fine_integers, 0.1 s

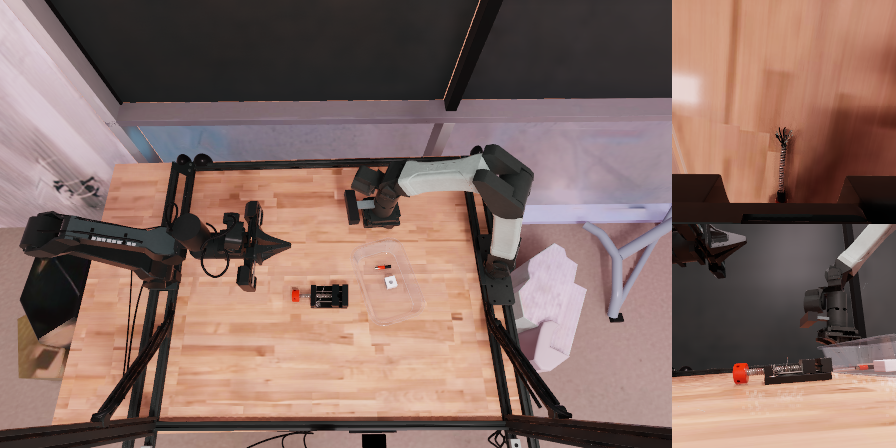R 281 -147 17, 12 2 -99, 12 -99 -1, 30. Camera 447 323 1062, -1 -41 -91, -100 1 1
28110,-14677,1676,-31125,-1848,-1898,3028

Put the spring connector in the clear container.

28123,-14668,1676,-31128,-1844,-1901,2820
